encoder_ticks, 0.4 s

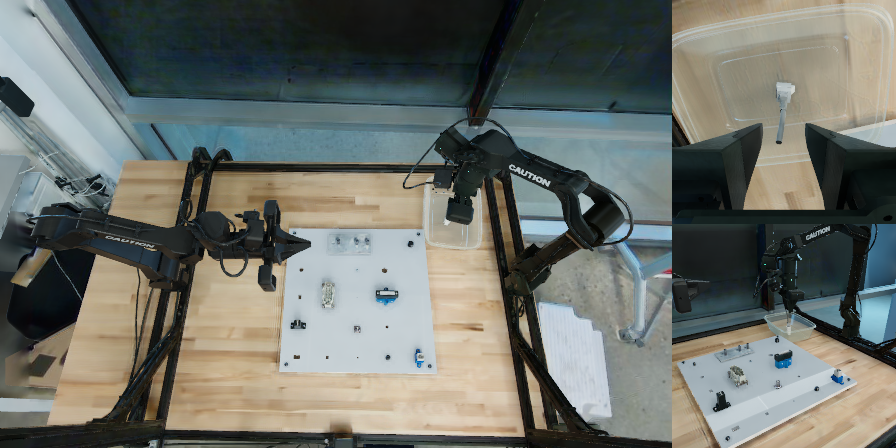R joints -50 87 65 -68 0 -36, 164 -196 115, 0 0 -100, 25 97 0, 35. Camera 467 306 1038, 2 -43 -90, -100 -2 -1
1479,3038,2788,1277,2044,1644,35

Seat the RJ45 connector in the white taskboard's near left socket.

1476,3061,2712,1374,2046,1641,23
